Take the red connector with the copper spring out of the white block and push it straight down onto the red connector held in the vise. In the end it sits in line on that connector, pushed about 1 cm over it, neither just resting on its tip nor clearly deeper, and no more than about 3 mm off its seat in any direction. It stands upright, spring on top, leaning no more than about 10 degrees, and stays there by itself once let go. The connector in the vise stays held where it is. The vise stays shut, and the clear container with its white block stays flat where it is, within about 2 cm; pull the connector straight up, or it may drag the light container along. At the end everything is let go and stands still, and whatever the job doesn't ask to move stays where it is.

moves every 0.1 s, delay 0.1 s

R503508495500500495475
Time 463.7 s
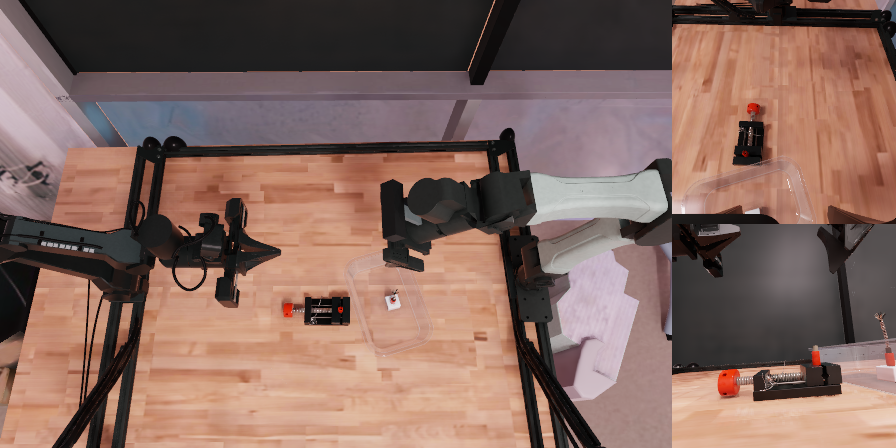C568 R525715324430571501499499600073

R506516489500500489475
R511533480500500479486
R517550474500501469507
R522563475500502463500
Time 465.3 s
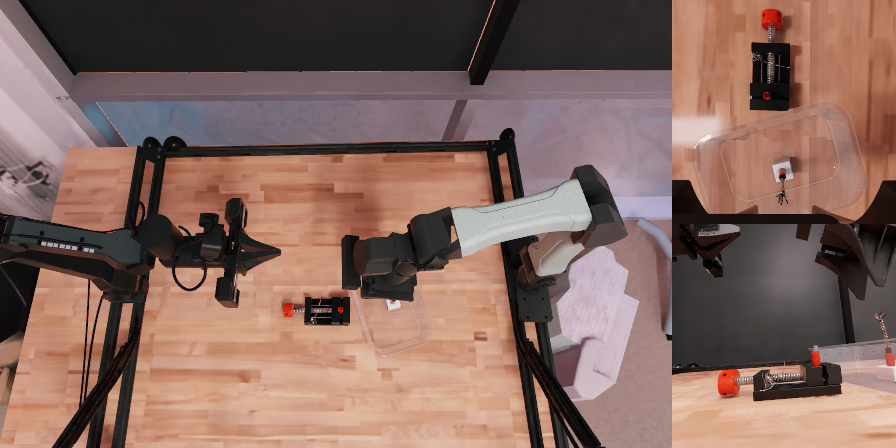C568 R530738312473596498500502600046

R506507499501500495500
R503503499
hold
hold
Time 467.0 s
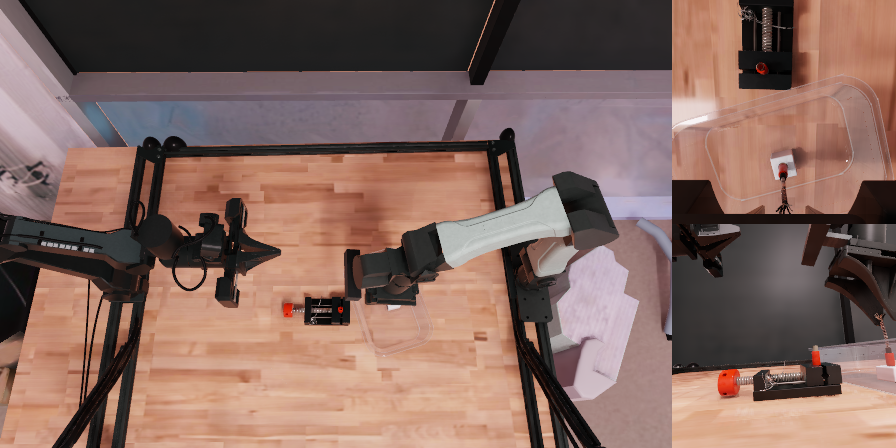C568 R535753311481598499500501600035

R492521499499500505500
R493514500499501504500
R495510500500501503500
R498508500
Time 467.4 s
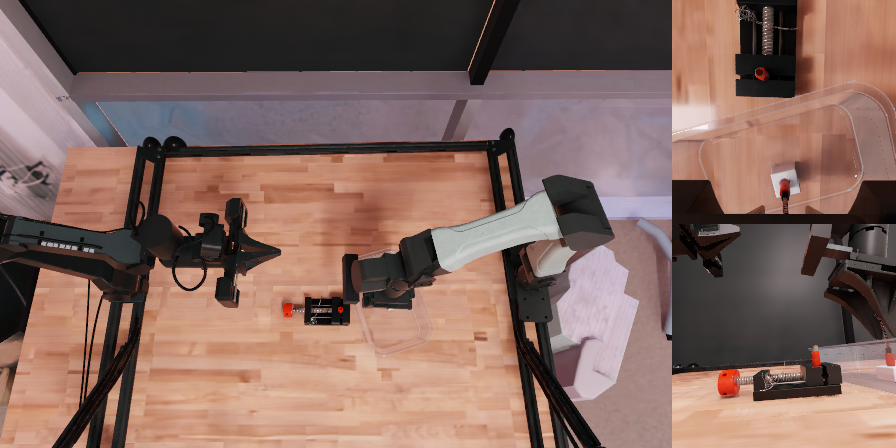C568 R533756311478598499500501600035

R500508501
R501508501
R502508502
R502506502
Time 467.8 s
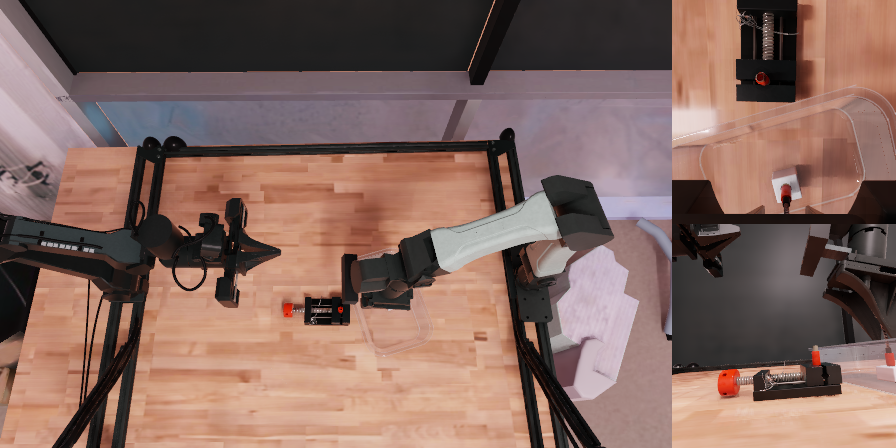C568 R533757310477597498500502600035

R500503501
hold
hold
hold
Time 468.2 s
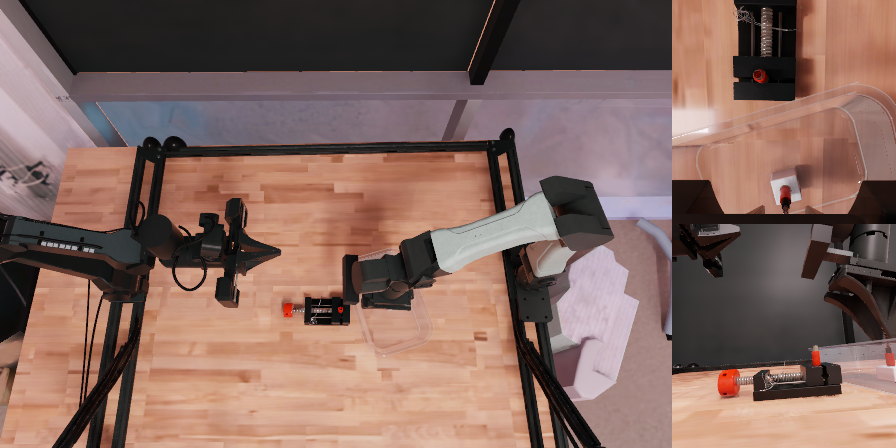C568 R532758311477597499500501600035

hold
hold
R502506501500500500496
R501512500
R501516500
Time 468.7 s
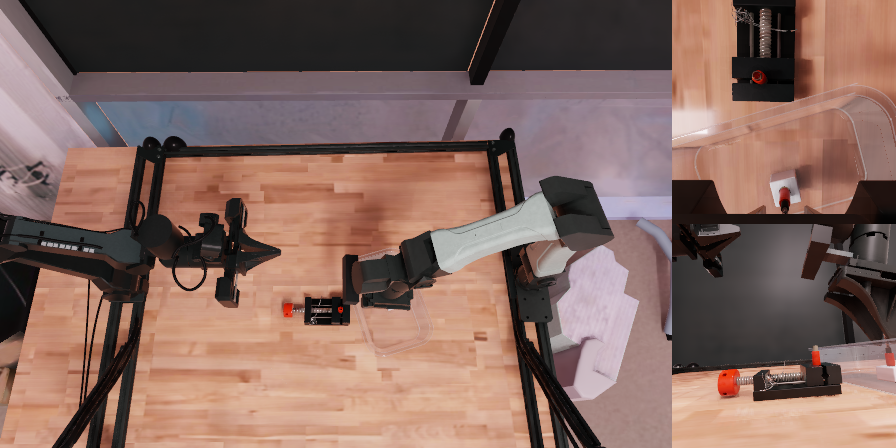C568 R533759311477597499500501600028

R498515500
R496512499
R495508499
R495505499
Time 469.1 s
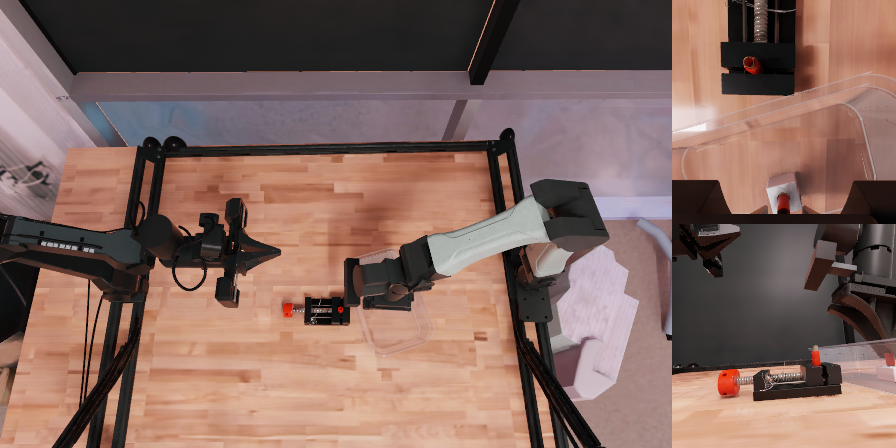C568 R534764311478597499500501600030

R496504499
R497503499
R498502500
hold
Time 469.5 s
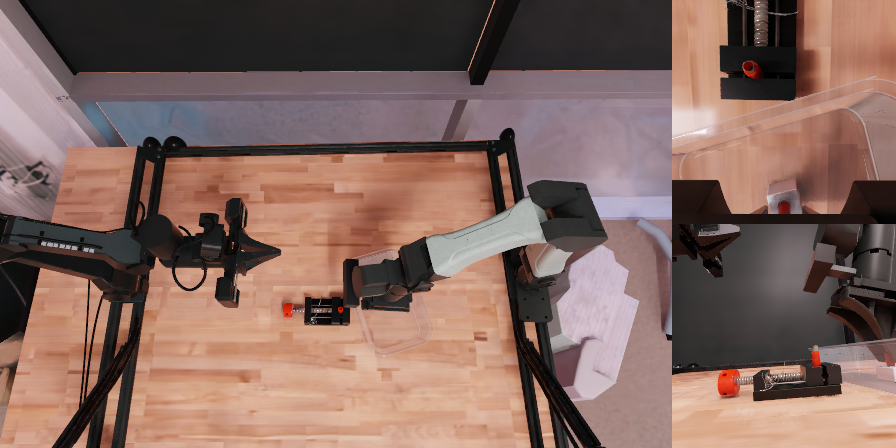C568 R533765311477597499500501600030

hold
hold
R500500500500499499471
R500500500500499499471
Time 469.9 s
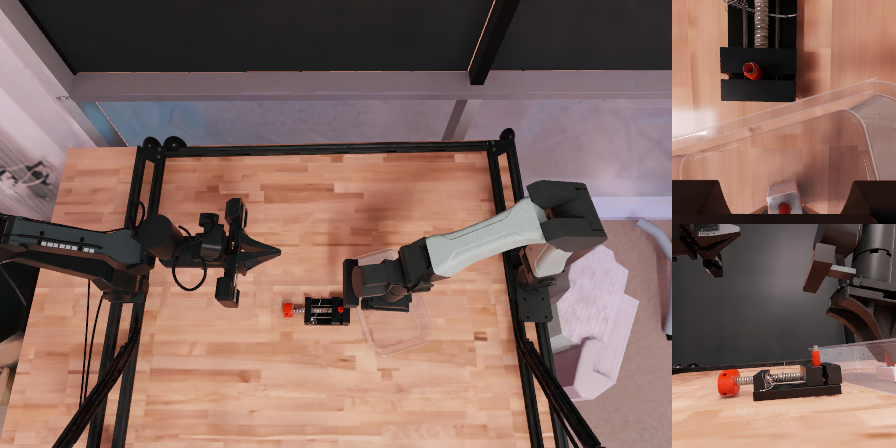C568 R533765311476597499500501600017

R500500500500499500484
R500499500500500500492
R500500500500500500492
R500500500500500500492
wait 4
R500498500
R500496500
R500490500
R500485500
R500472500
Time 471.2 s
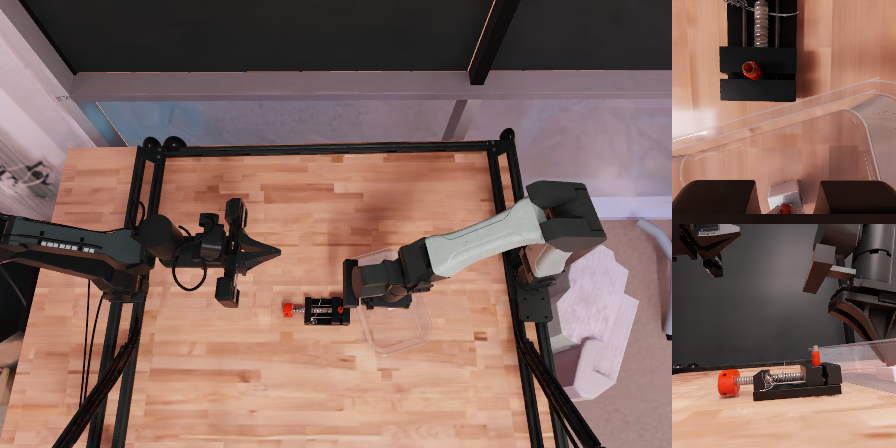C568 R533765311477597499500501600009

R499460500
R486446497
R476436495
R461444492
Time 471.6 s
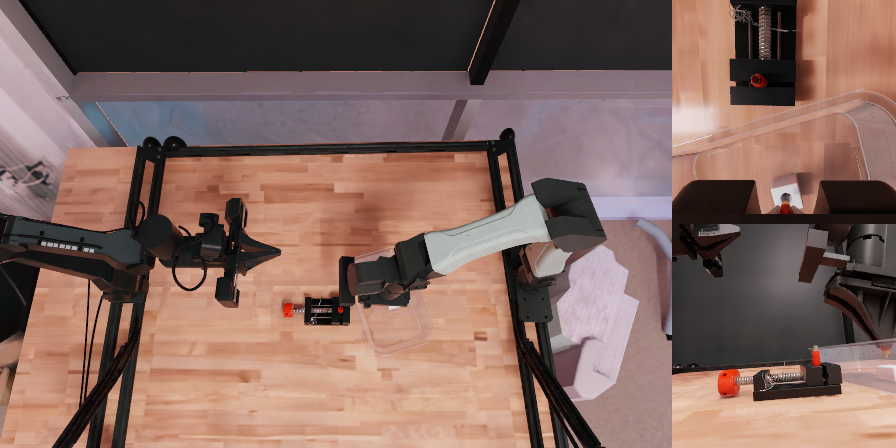C568 R528754310476597499500501600009

R456463491
R463491492501500493493
R471505494501500491500
R480509496501500492500
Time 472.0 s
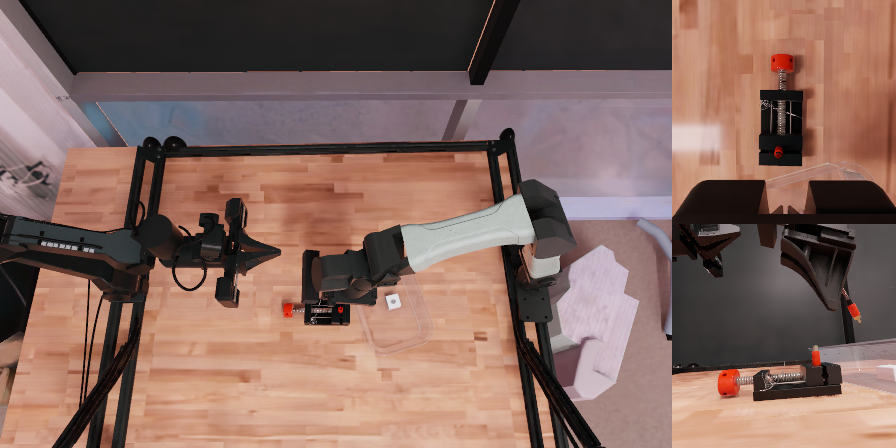C568 R509746307473596498500502600003

R483507497501500495500
R490505498
R496505499
hold
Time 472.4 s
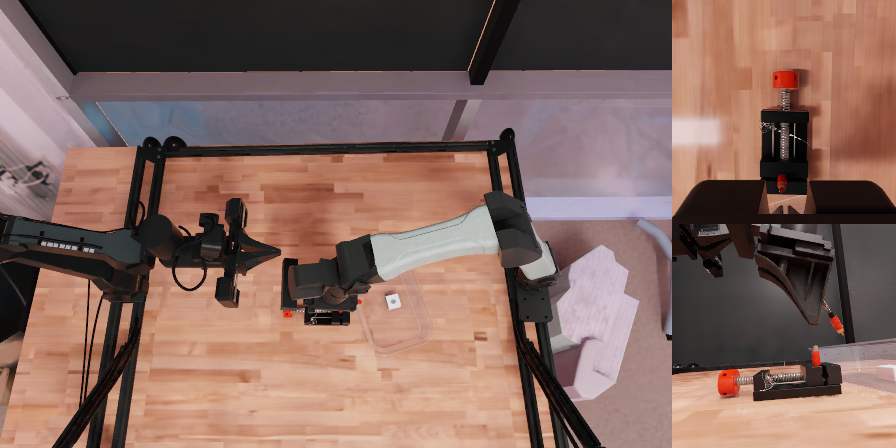C568 R504751306477597499500501600003

R500498500
R500497500
R500497500
R500497500
R500497500
R500496500
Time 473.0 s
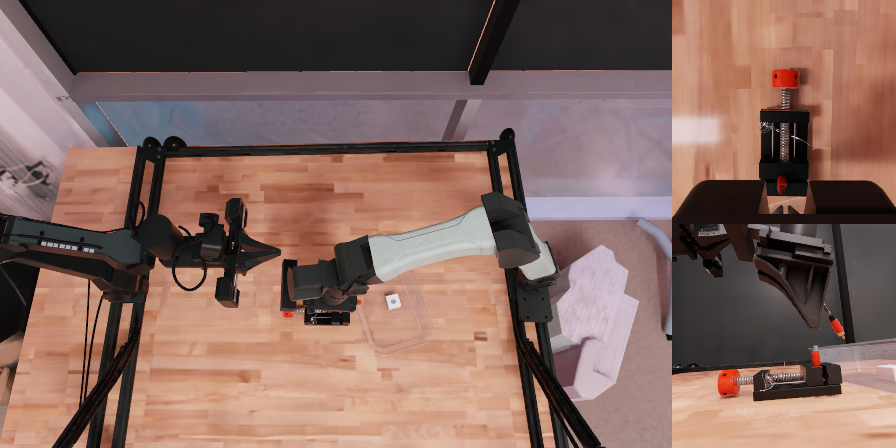C568 R504751306477597499500501600003

R500496500
R501498501
hold
R502500501
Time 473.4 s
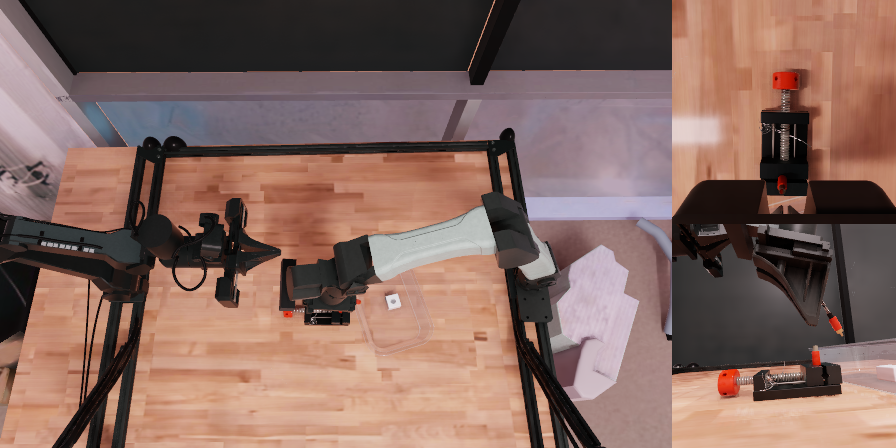C568 R504750306477597499500501600003

hold
hold
hold
hold
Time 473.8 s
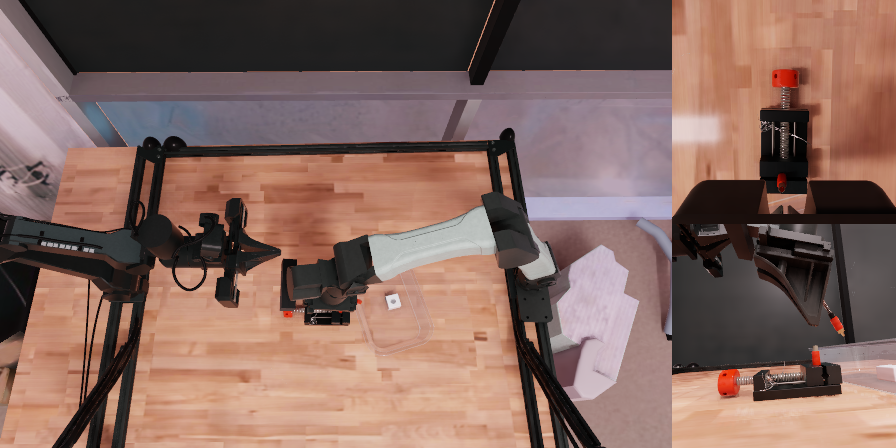C568 R504750306477597499500501600003

R499499500499500502498
R498498500499500503498
R496496499498500507498
R494494499498500511498
R490489498497500516498
R484478497496500522498
R477470496495500527498
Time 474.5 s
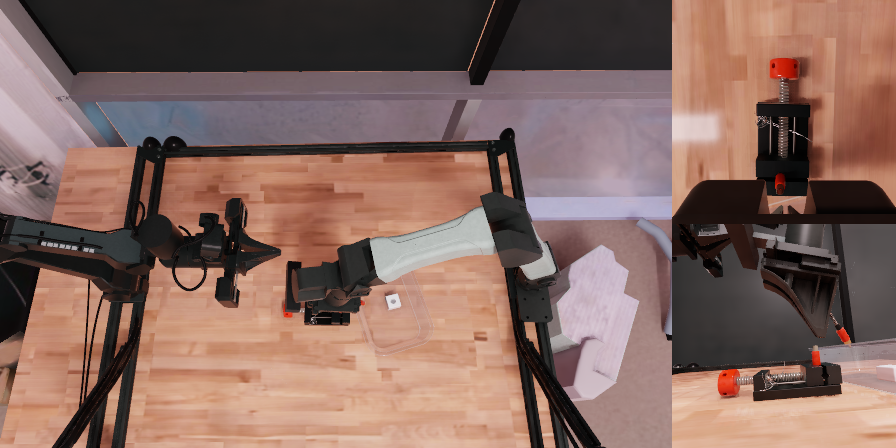C568 R506754306475597499500501600003

R474469495494500530498
R474473496495500529498
R475476496495500528498
R476479496495500526498
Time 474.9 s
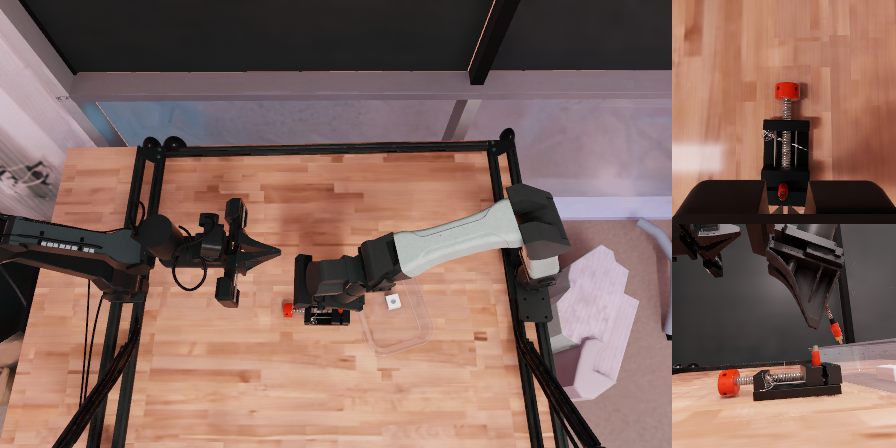C568 R503751306456590496500505600003

R477478496496500525498
R479478497496500522498
R481478497497500519498
R484478498498500516498
